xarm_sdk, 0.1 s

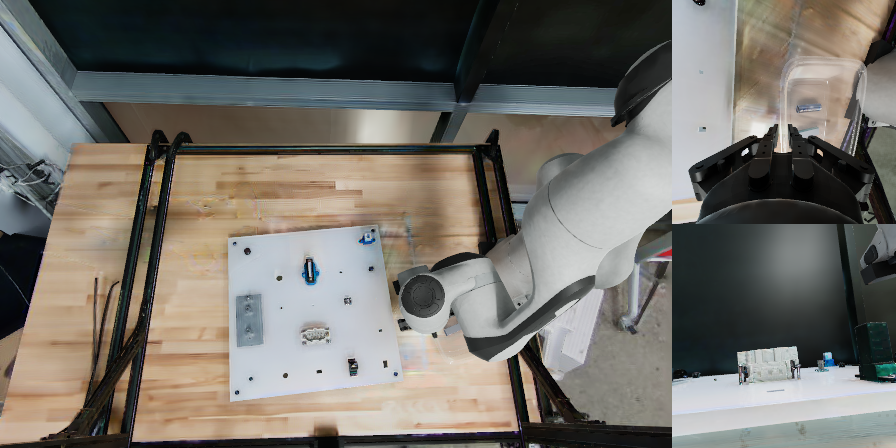R 223 126 54, -26 -6 -96, -93 -23 27, 17. Camera 476 314 1041, -4 -40 -91, -100 2 4
arm.set_servo_cartesian([223.3, 125.7, 53.6, 164.5, 0.2, -76.0])
arm.set_gripper_position(165)

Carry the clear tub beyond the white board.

arm.set_servo_cartesian([221.4, 122.4, 52.8, 164.6, 0.1, -76.0])
arm.set_gripper_position(166)
